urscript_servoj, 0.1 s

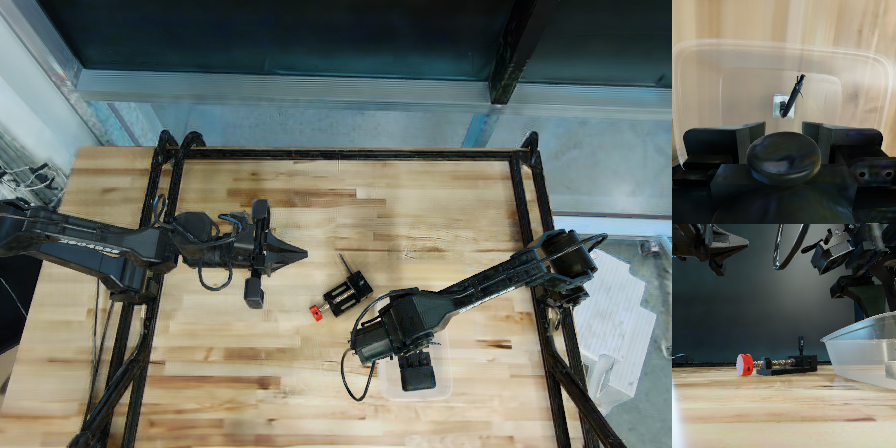R joints 20 116 91 -72 -2 14, 328 125 75, -13 -1 -99, -10 99 1, 37. Camera 478 300 1025, 0 -42 -91, -100 -1 0
servoj([0.3461, 2.0162, 1.5861, -1.2626, -0.0333, 0.2436])
rq_move(135)

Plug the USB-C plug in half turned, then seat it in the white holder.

servoj([0.3427, 2.0203, 1.7881, -1.4612, -0.0325, 0.2406])
rq_move(126)
